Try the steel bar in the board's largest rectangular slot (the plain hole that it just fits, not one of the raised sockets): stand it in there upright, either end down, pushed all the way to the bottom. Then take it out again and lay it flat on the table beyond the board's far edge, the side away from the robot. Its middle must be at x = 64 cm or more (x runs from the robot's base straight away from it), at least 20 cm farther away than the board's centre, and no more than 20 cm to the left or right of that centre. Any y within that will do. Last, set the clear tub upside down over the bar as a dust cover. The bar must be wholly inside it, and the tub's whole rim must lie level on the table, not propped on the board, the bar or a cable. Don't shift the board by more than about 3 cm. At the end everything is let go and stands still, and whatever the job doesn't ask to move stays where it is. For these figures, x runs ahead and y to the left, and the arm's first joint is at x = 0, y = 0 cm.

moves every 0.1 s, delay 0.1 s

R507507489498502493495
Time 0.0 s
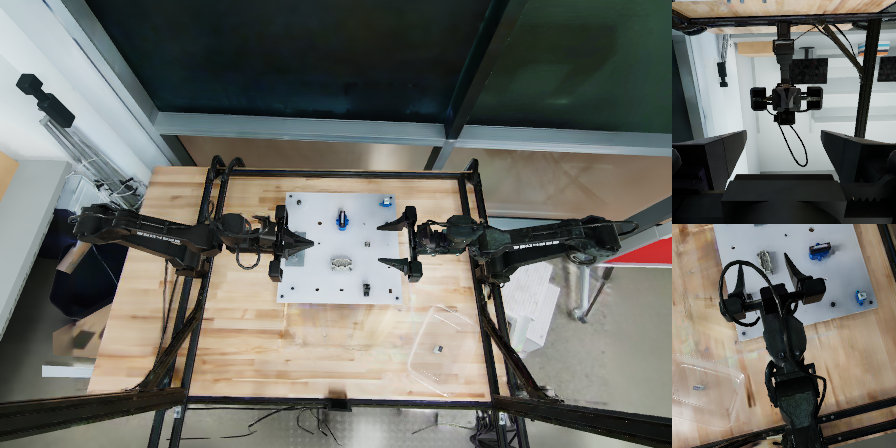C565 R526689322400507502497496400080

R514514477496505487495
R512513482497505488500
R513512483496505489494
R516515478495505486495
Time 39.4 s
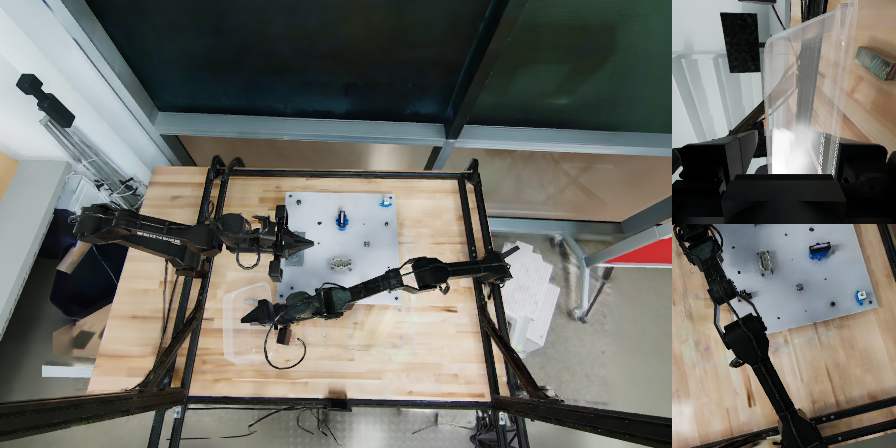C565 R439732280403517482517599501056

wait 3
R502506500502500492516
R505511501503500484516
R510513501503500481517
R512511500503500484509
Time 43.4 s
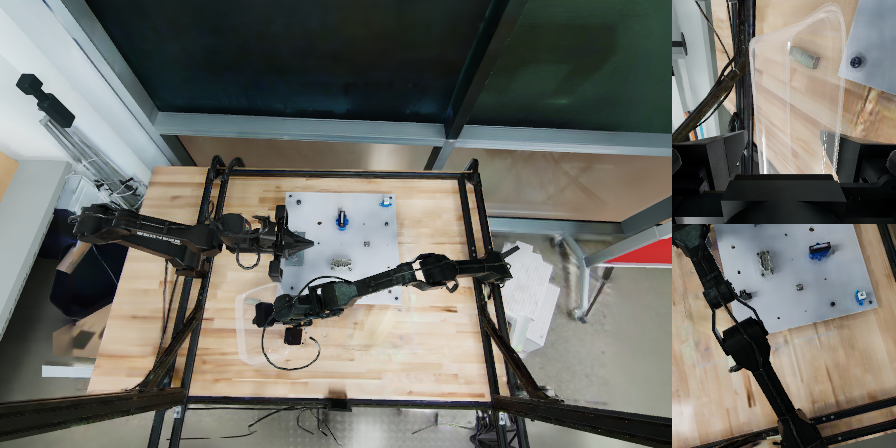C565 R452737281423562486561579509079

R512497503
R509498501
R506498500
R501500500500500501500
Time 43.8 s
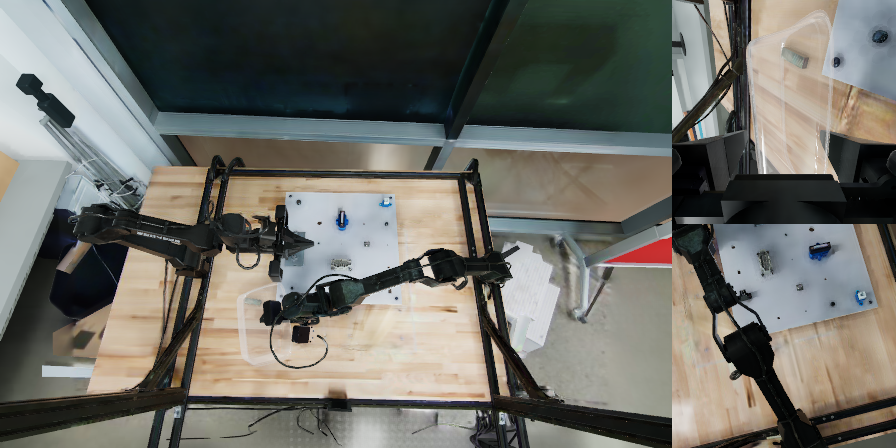C565 R456737282423562486561578509079

R497498499499500503500
R490498498499500505500
R486499497499500507500
R483499497499500508500
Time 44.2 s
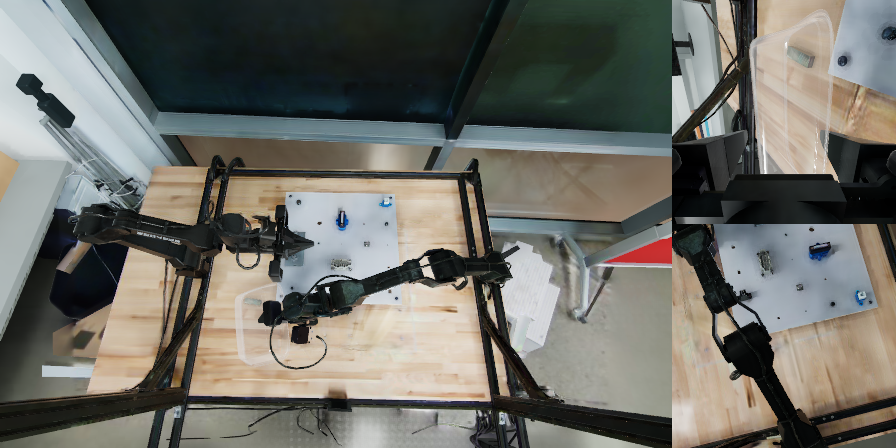C565 R453736281419557485556582507079

R483498497499500508500
R488497498499500505500
R491498499499500504500
R491499499499500504500
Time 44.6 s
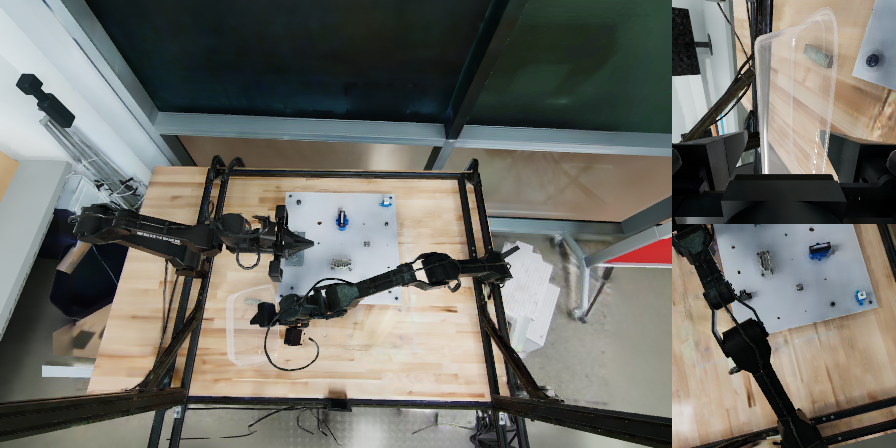C565 R448736280415550485550587506079

R492500498500500504500
R493499499500500503500
R495499499
R495498499499500502500
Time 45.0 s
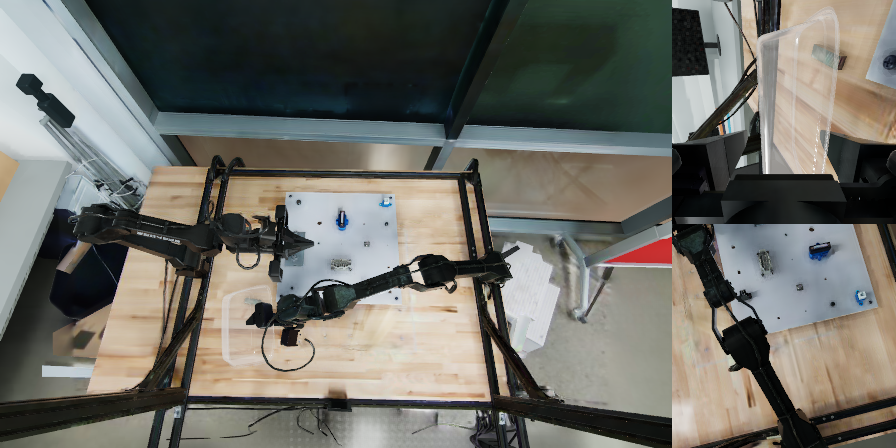C565 R445736280413546485546589506079

R495501500
R494500498500500502500
R496500499
hold
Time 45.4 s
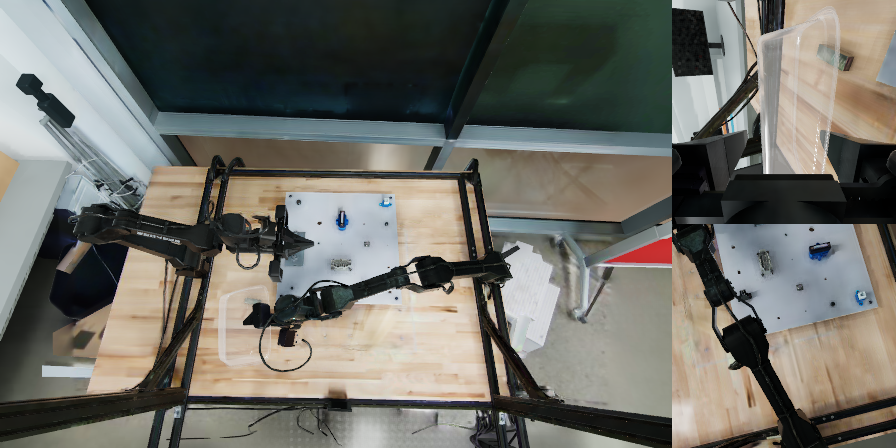C565 R443736279412544485544590505079

hold
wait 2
R497503500500500501500
R493504499
R494505498499500502500
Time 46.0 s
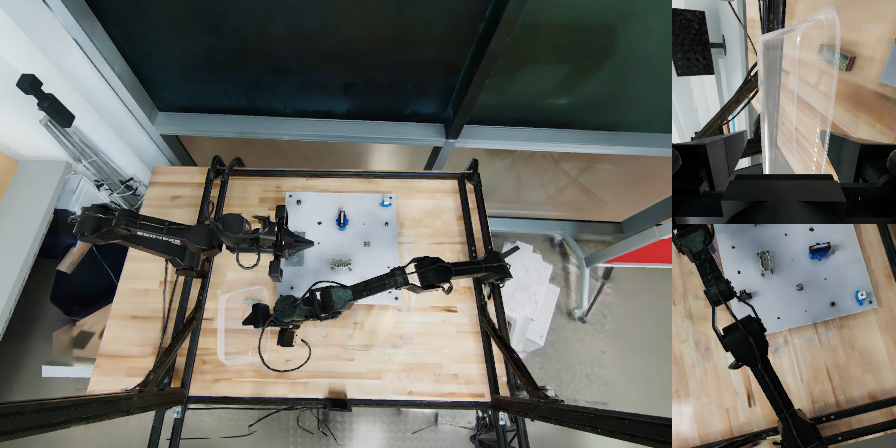C565 R442737279411543484543590505079

R496503499
R502507500500500497500
R506508501501499492500
R507506500502499492500
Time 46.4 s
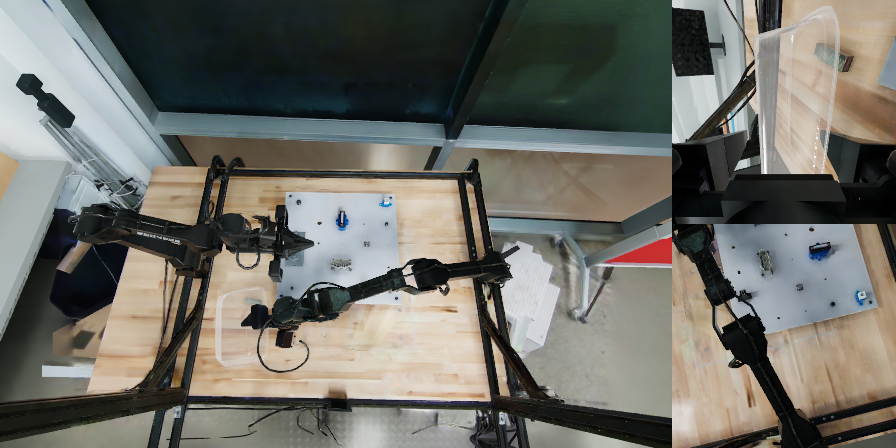C565 R442740279413547485547588506079

R506503501501500495500
R506503500501500497500
R505503501501500497500
R505503500501500496500
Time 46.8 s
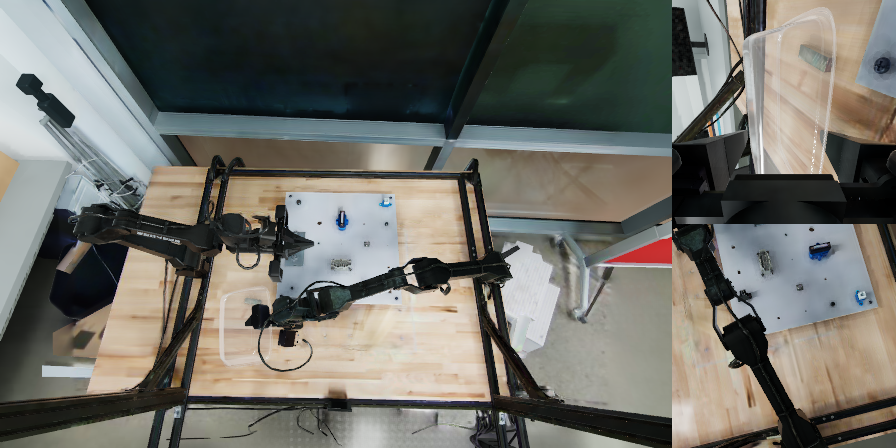C565 R445742280416553485552585507079

R505502500500500496500
R505502501500500497500
R503501500
hold
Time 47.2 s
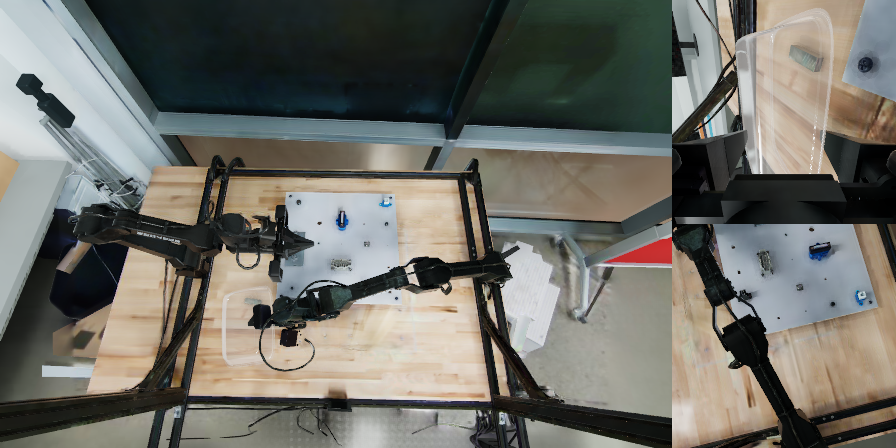C565 R446743280419556486556583508079

hold
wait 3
R507500500501500497500
R514501500501500495500
R519500499500500496500
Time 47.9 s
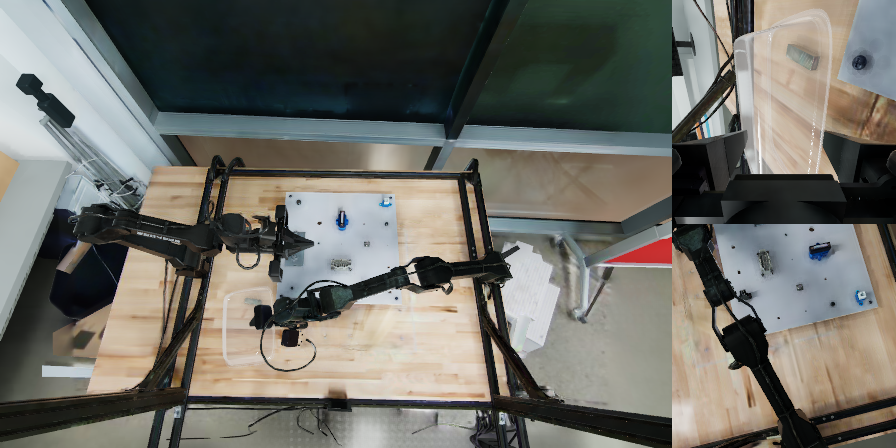C565 R449743280421559486558581508079

R520500500
R527495499500500501500
R532491499
R536478494499500503500
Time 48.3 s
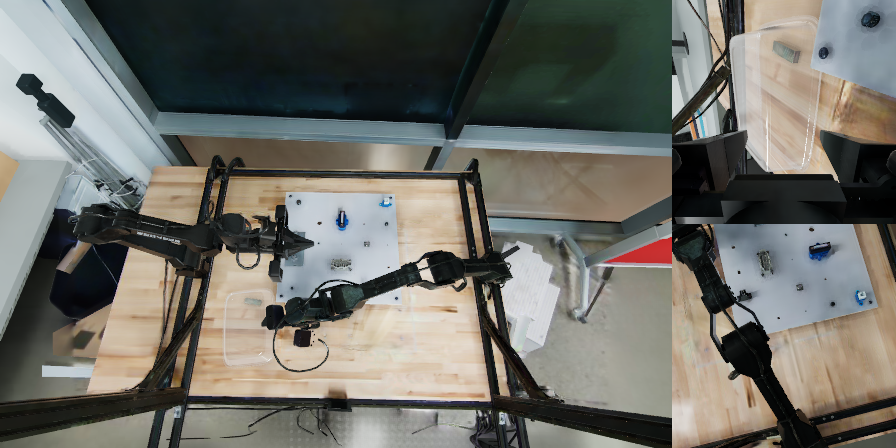C565 R459740279421559486559581508079

R537466489499500505500
R538462486499500505500
R537461487499500505500
R522476492
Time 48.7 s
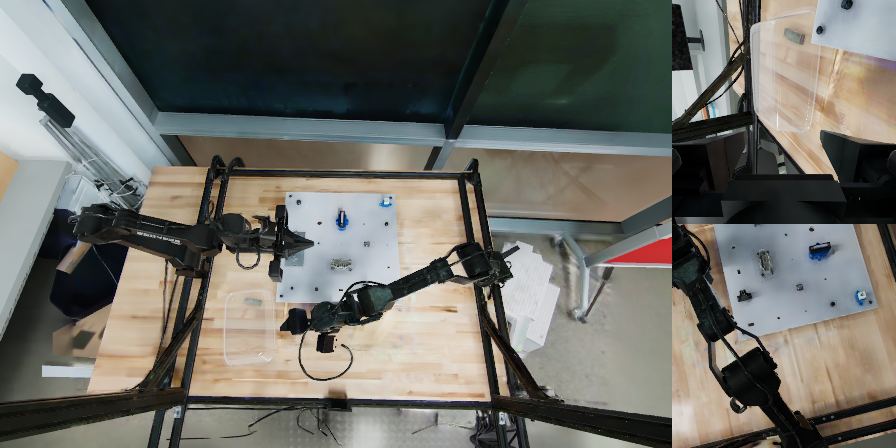C565 R472728275417554485554584508079

R507493497
R500502501
R500502501
hold
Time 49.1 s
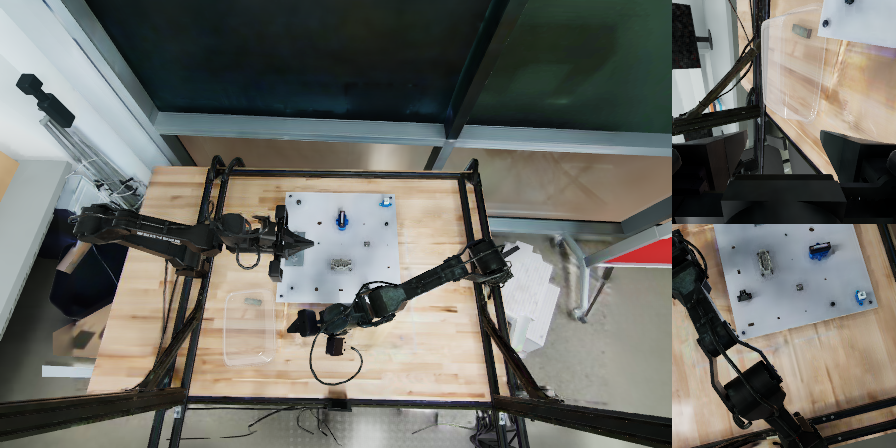C565 R476723273416552485552585507079

hold
hold
hold
hold
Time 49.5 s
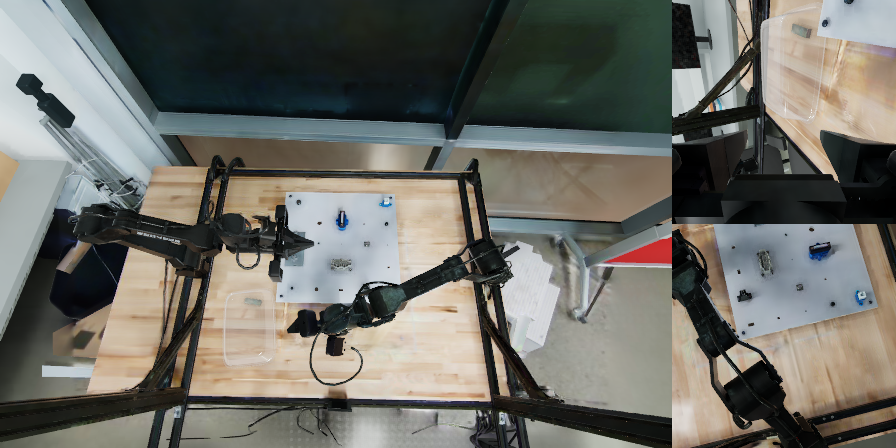C565 R476724273416552485552585507079

hold
hold
hold
hold
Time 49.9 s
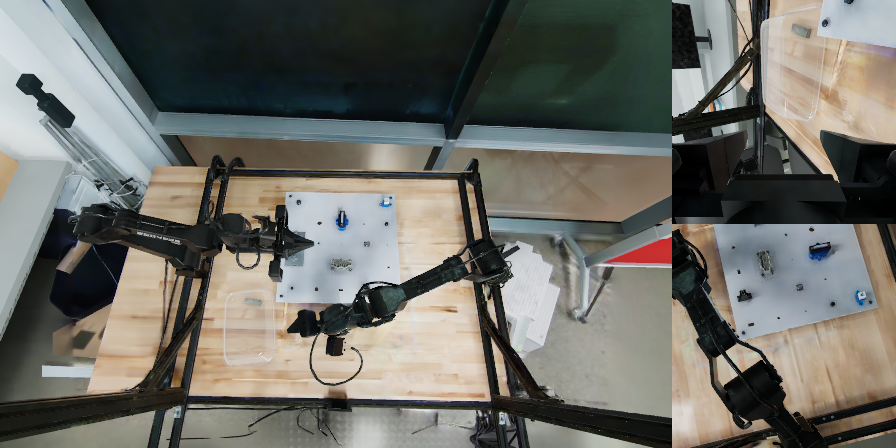C565 R476724273416552485552585507079

hold
hold
hold
hold
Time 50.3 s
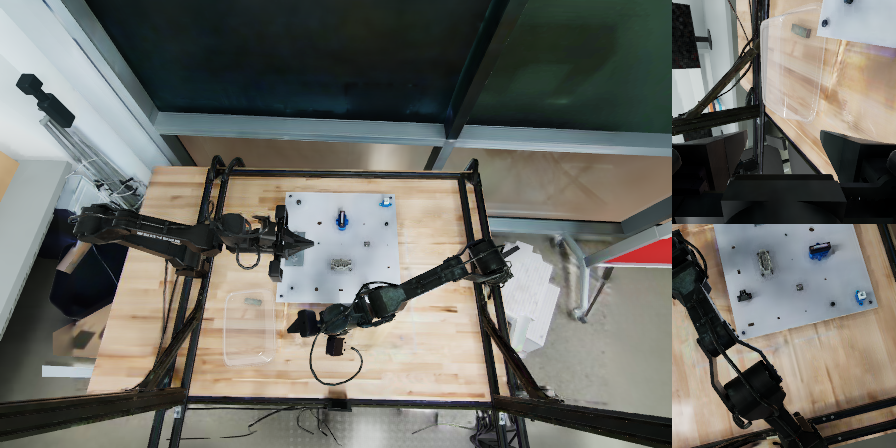C565 R476724273416552485552585507079

done
